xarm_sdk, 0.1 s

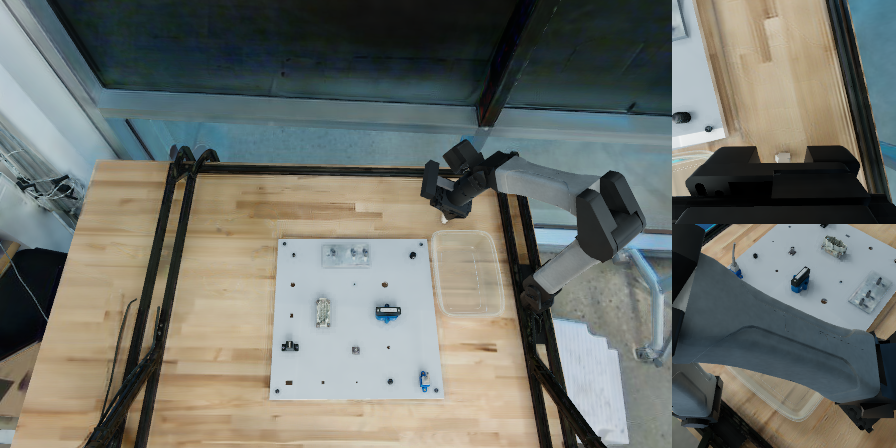R 183 -226 33, 32 -7 -94, -20 -98 1, 16. Camera 499 298 1039, -1 -44 -90, -100 -1 2
arm.set_servo_cartesian([183.2, -225.7, 33.1, 179.6, -19.4, -11.6])
arm.set_gripper_position(179)

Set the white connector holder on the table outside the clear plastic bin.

arm.set_servo_cartesian([180.0, -221.7, 26.9, 180.9, -19.3, -12.6])
arm.set_gripper_position(0)
